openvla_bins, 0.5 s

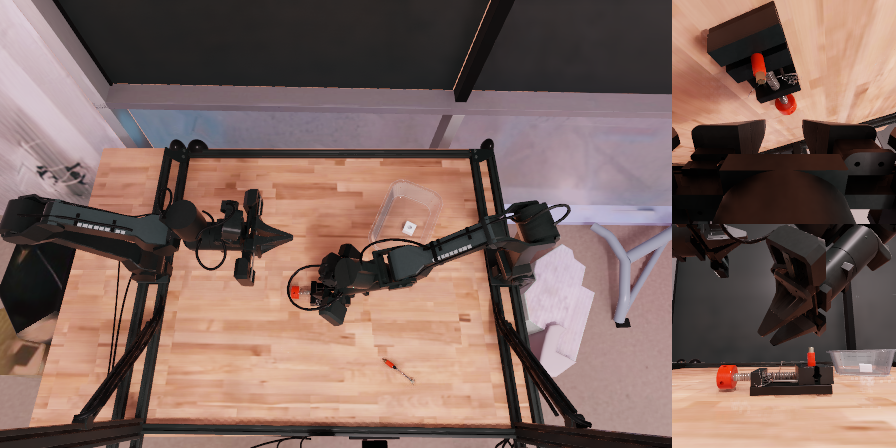R -37 150 968, -73 22 65, -28 77 -58, 40. Camera 1025, 3 -40 -92

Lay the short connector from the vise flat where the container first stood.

154 132 127 174 119 183 124
